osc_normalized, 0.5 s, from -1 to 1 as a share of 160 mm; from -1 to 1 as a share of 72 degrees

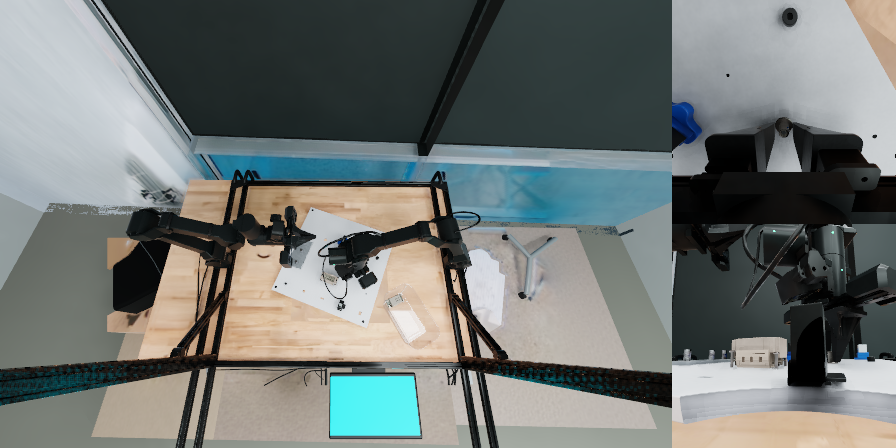R 390 38 44, 0 0 -100, -50 86 0, 18. Camera 467 311 1029, 0 -42 -91, -100 -2 0

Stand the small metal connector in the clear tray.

[0.005, -0.002, 0.197, -0.001, -0.002, -0.002, 1.00]
